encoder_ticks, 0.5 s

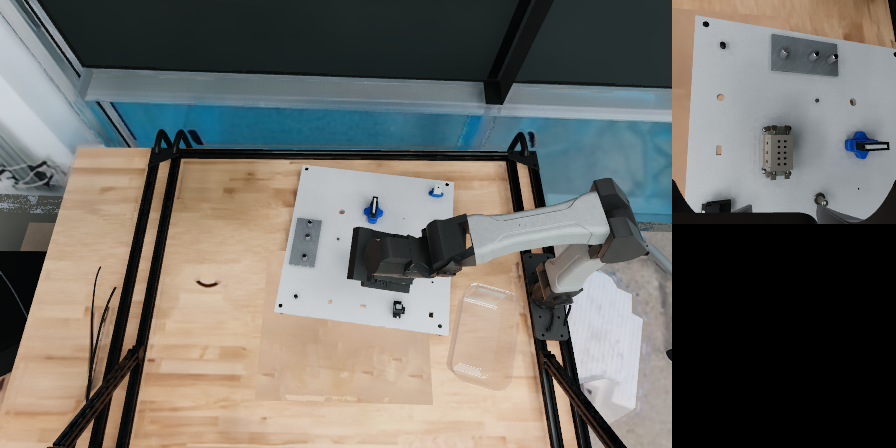R joints 6 95 78 -49 20 4, 356 -19 143, 41 -30 -86, -11 -95 28, 56. Camera 458 308 1039, 1 -42 -91, -100 -2 0
2113,3133,2938,1492,2272,2097,56

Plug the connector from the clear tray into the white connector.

done
